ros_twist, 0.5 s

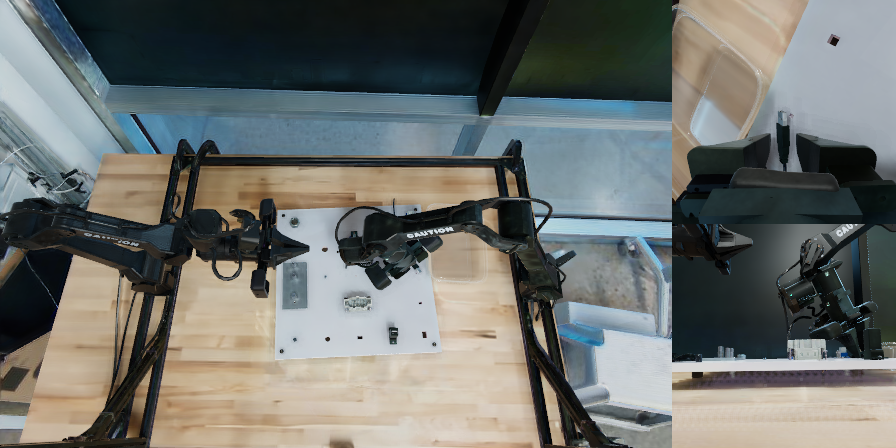R 293 -57 46, -43 -11 -89, 77 47 -43, 24. Camera 474 299 1033, 1 -43 -90, -100 0 -1

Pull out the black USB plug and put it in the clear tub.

twist: {linear: {x: -0.001, y: 0.000, z: -0.003}, angular: {x: 0.01, y: 0.00, z: 0.00}}
gripper: {position: 0.000}
